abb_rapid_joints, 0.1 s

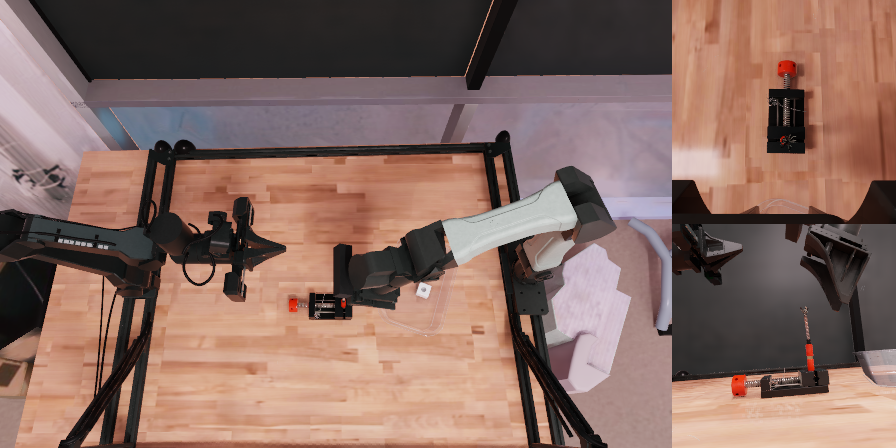R joints 13 97 77 -44 6 12, 363 75 144, 45 0 -89, -1 -100 0, 42. Camera 442 316 1080, 0 -39 -92, -100 1 0
MoveAbsJ [13.0,96.8,76.7,-43.7,6.1,12.0], vmax, fine, tool0;
g_MoveTo 42.1;

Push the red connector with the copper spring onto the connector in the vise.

Stop;
